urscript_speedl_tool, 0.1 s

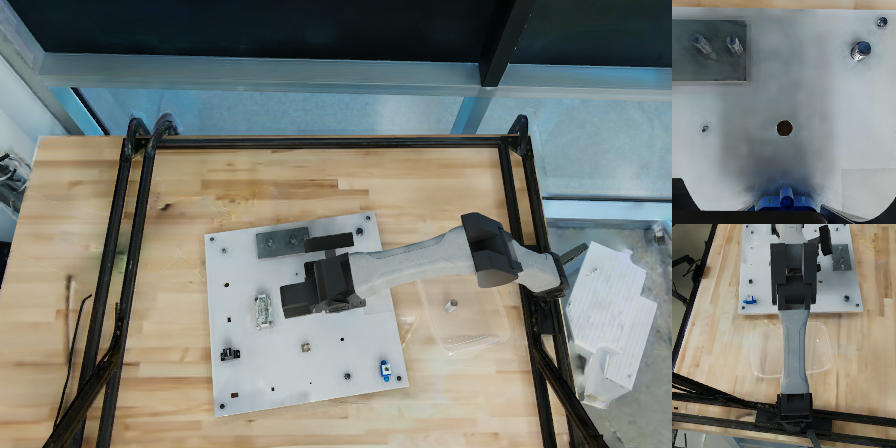R 13 1019 263, -2 91 42, 99 -4 14, 54. Camera 1072, 1 92 39, 100 -1 0

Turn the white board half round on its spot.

speedl(in_tool([-0.006, 0.000, 0.009, -0.08, 0.01, -0.01]), a=5)
rq_move(209)
